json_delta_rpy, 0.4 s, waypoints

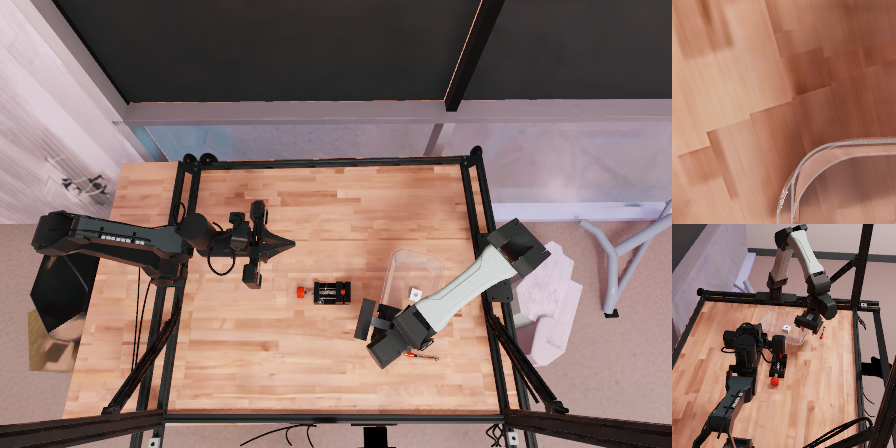R 271 175 48, 12 -21 -97, -27 -95 17, 42. Camera 452 314 1067, -1 -39 -92, -100 1 0

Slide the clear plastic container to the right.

{"arm": {"position": {"x": -1.5, "y": -8.1, "z": 4.1}, "rotation": {"roll": -0.3, "pitch": 0.4, "yaw": 0.3}, "grip": 0.00}}
